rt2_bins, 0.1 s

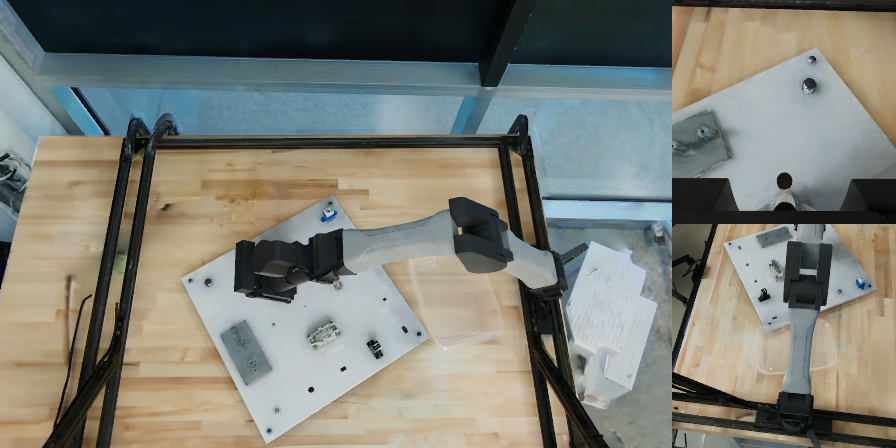R 577 16 47, 66 2 -75, 4 -100 0, 27. Camera 451 300 1072, -1 -39 -92, -100 0 1

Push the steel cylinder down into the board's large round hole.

0 128 128 128 128 128 128 160
